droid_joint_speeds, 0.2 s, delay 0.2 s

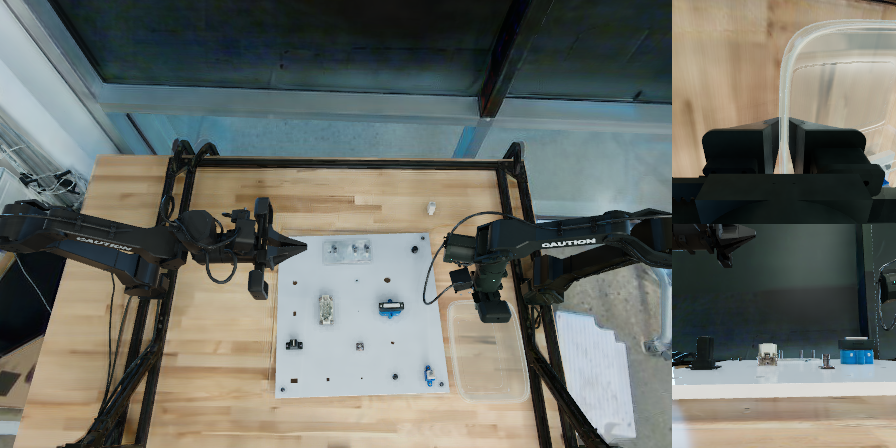R joints -11 71 30 -55 -22 -15, 144 38 46, -2 39 -92, -4 92 39, 4. Camera 474 303 1049, 1 -42 -91, -100 -2 0

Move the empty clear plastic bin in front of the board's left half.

[0.01, 0.04, 0.03, -0.03, 0.02, -0.03, 0.59]
